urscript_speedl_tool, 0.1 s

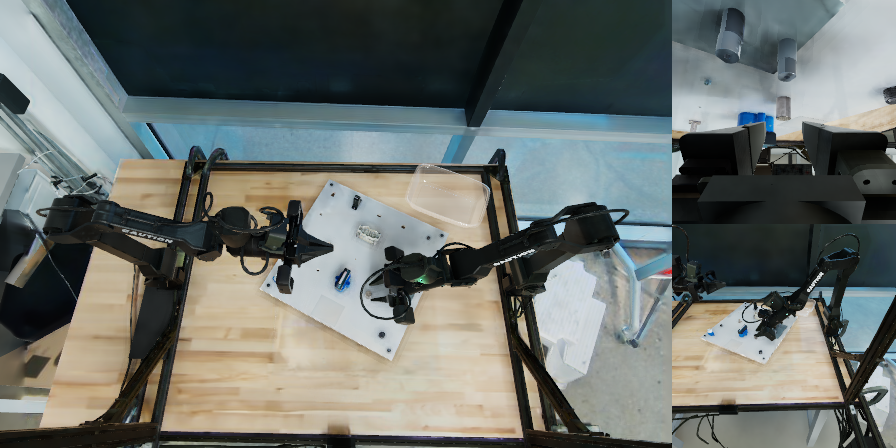R 99 957 266, -77 64 -5, 7 0 -100, 35. Camera 1023, 0 90 43, 100 0 0

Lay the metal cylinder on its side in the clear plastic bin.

speedl(in_tool([0.029, 0.001, 0.053, 0.00, 0.00, 0.00]), a=5)
rq_move(141)
